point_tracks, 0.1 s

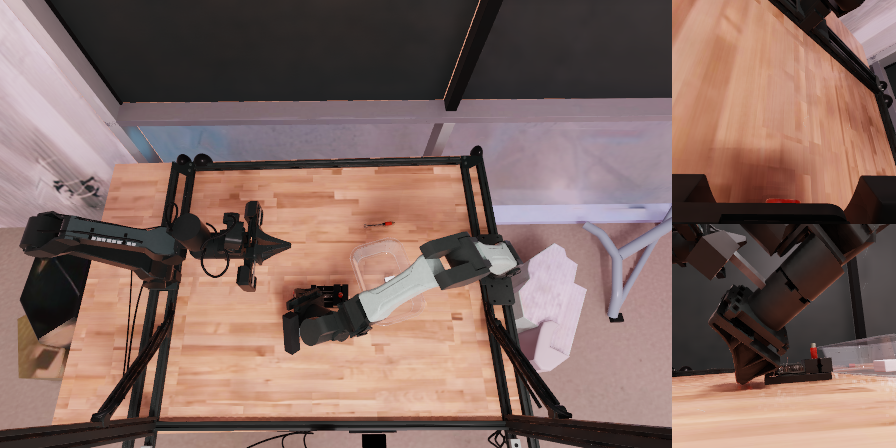R -97 194 1047, -75 -17 63, -2 -96 -29, 40. Camera 1062, 1 -41 -91
0: (333.4, 311.9, 0.971)
1: (299.8, 307.8, 1.056)
2: (298.6, 287.3, 1.039)

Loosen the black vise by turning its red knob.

0: (333.2, 312.0, 0.969)
1: (299.3, 308.1, 1.053)
2: (298.2, 287.5, 1.036)
